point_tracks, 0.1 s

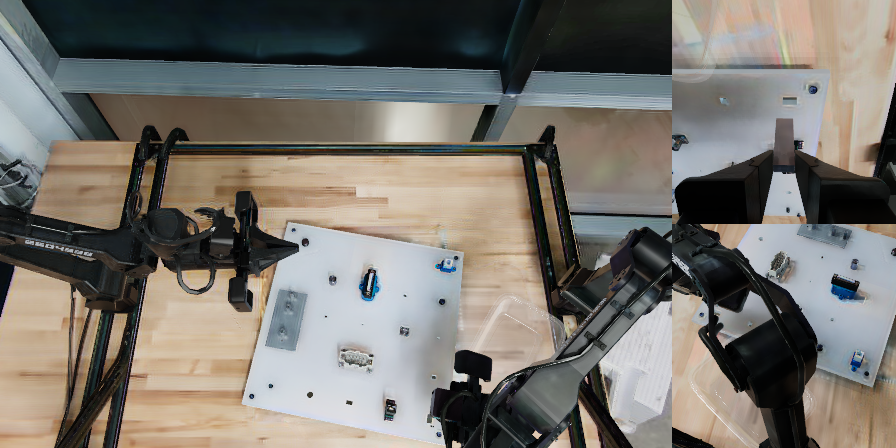R 181 318 854, -39 30 87, -20 89 -40, 16. Camera 1025, 0 -42 -91
0: (489.8, 414.2, 0.750)
1: (444.4, 401.6, 0.861)
2: (442.0, 423.7, 0.847)

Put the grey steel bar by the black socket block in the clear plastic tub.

0: (505.0, 403.0, 0.752)
1: (457.1, 396.9, 0.860)
2: (455.9, 409.1, 0.852)
